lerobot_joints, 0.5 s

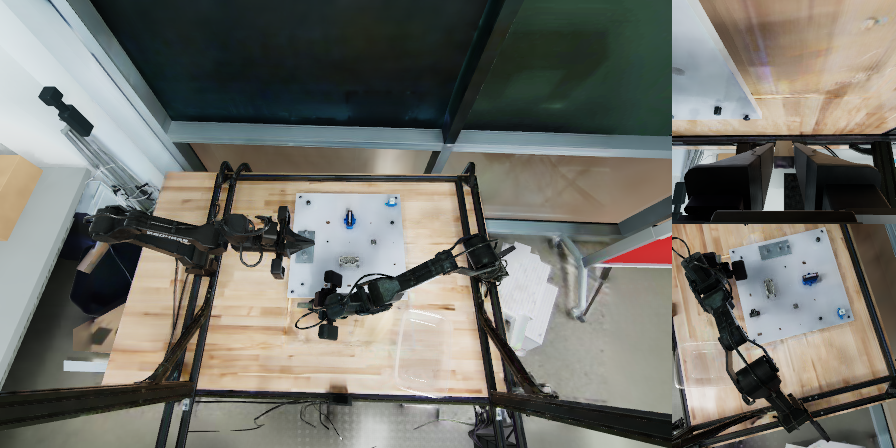R joints 19 121 80 2 18 14, 547 133 86, 80 -5 -60, 6 100 0, 16. Camera 456 298 1015, 3 -42 -91, -100 -3 -2
{"j1.pos": 19.0, "j2.pos": 120.9, "j3.pos": 80.3, "j4.pos": 1.5, "j5.pos": 17.9, "j6.pos": 13.7, "grip.pos": 20}

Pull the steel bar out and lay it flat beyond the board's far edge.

{"j1.pos": 16.9, "j2.pos": 135.2, "j3.pos": 96.7, "j4.pos": 2.8, "j5.pos": 20.2, "j6.pos": 13.6, "grip.pos": 0}
